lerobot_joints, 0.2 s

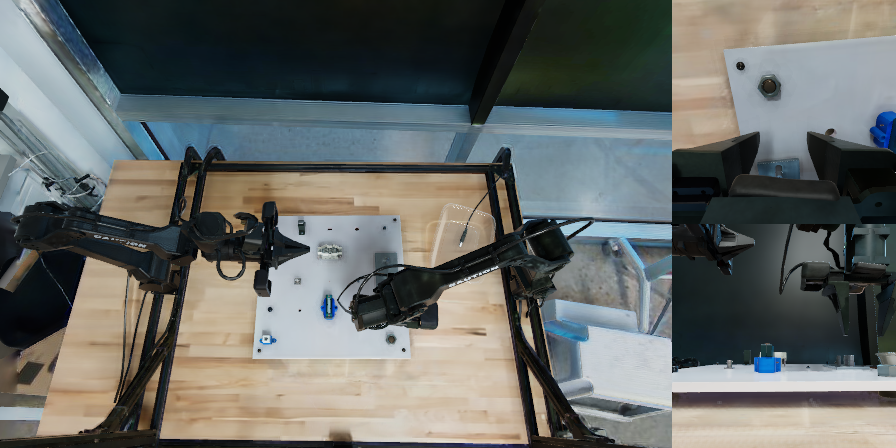R joints 16 109 82 -60 4 110, 355 90 92, 5 -3 -100, 100 -8 6, 45. Camera 476 293 1050, 0 -42 -91, -100 0 0
{"j1.pos": 15.7, "j2.pos": 108.8, "j3.pos": 82.2, "j4.pos": -59.9, "j5.pos": 3.6, "j6.pos": 110.0, "grip.pos": 57}

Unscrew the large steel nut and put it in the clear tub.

{"j1.pos": 17.8, "j2.pos": 110.1, "j3.pos": 83.7, "j4.pos": -61.5, "j5.pos": 2.4, "j6.pos": 122.2, "grip.pos": 51}
